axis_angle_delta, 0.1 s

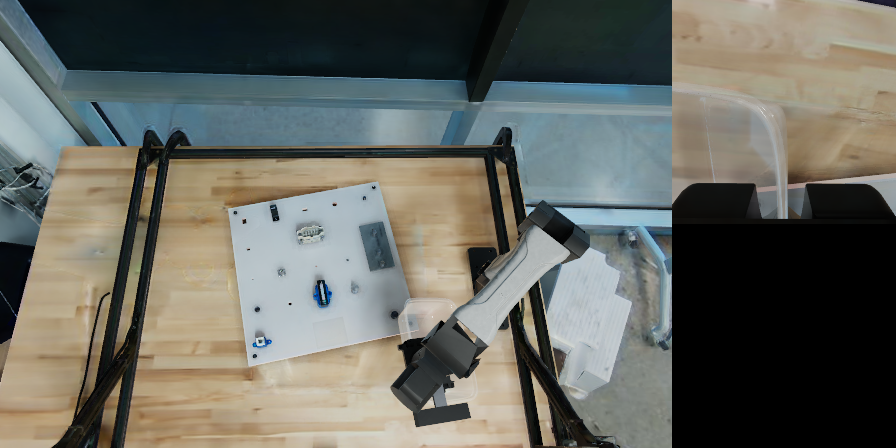R 215 158 115, 8 3 -100, 99 13 8, 5. Camera 381 306 1074, -2 -41 -91, -100 2 2

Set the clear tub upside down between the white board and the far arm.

position: -0.7 -1.4 3.6; rotation: -0.53 0.85 0.00 5.0; gripper: 0.0
